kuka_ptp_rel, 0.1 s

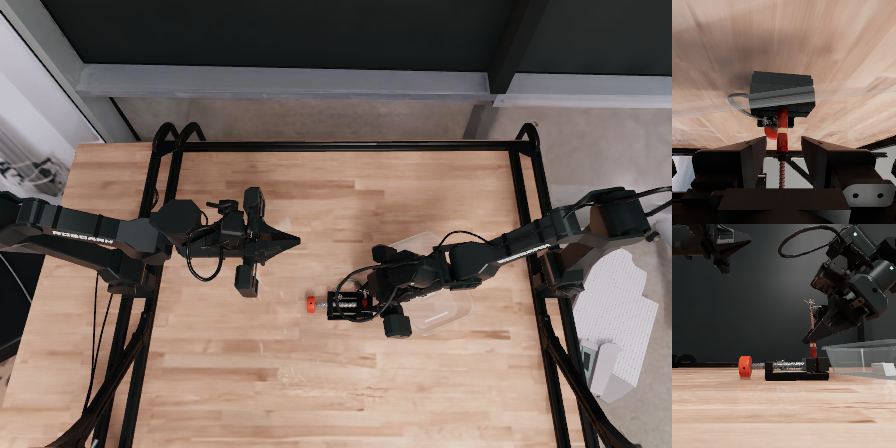R joints 7 95 42 11 0 0, 415 53 69, 75 9 -66, -13 99 0, 36. Camera 457 316 1024, 2 -42 -91, -100 -1 -1

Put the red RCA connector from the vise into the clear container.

PTP_REL {A1 0.00, A2 0.06, A3 0.02, A4 0.05, A5 0.00, A6 0.00}
GRIP(0.0)
